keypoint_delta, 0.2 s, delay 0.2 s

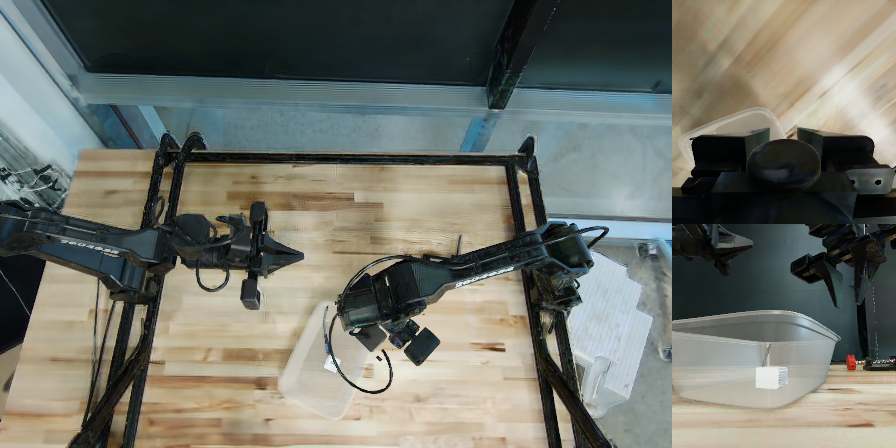R 99 924 197, -4 100 -7, 70 -2 -71, 28. Camera 1044, 0 91 42, 100 0 0

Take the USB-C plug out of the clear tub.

R474502496489498503508502511
